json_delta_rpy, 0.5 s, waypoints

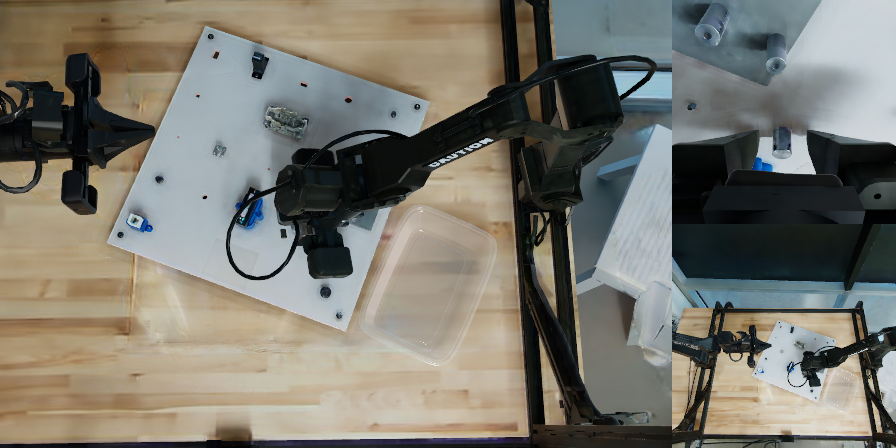R 368 49 40, 49 7 -87, -13 99 1, 41. Camera 327 327 1137, -1 -25 -97, -100 3 0

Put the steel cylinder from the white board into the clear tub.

{"arm": {"position": {"x": -0.9, "y": 0.8, "z": 2.3}, "rotation": {"roll": -0.1, "pitch": 0.4, "yaw": 0.0}, "grip": 0.00}}
